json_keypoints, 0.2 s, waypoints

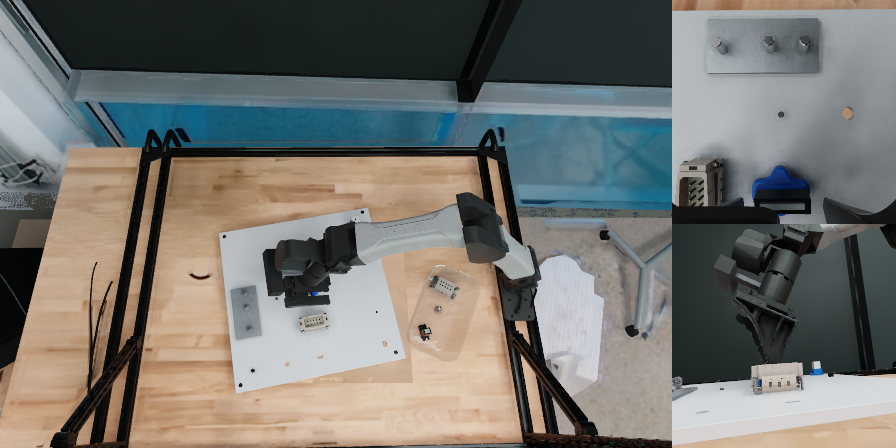R 493 32 68, 41 8 -91, 19 -98 0, 71. Camera 462 314 1072, -2 -40 -92, -100 1 2
{"arm": {"points": [443.2, 22.3, 177.2, 484.2, 76.2, 68.3, 501.1, -13.0, 68.3]}}

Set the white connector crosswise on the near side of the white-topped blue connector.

{"arm": {"points": [430.6, 44.4, 239.3, 478.0, 97.7, 132.7, 493.8, 8.5, 133.6]}}
